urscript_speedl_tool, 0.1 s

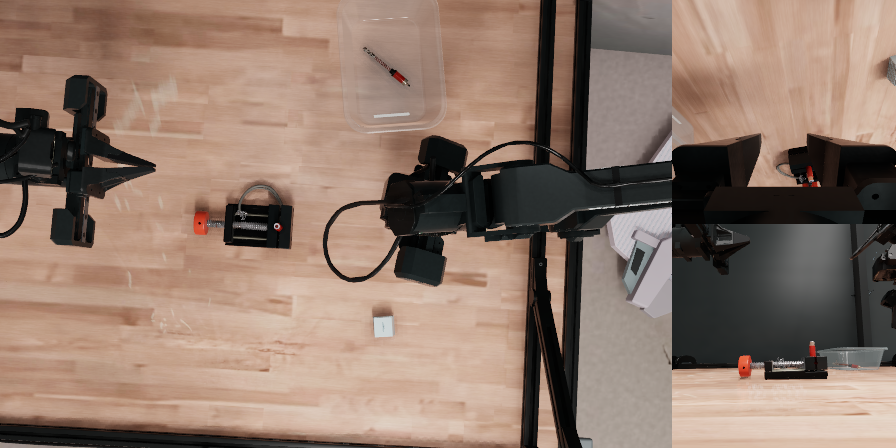R 91 952 84, -43 90 2, -22 -9 -97, 41. Camera 1054, 0 100 8, 100 0 0

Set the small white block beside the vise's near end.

speedl(in_tool([0.019, 0.078, 0.012, -0.04, -0.18, -0.09]), a=5)
rq_move(122)
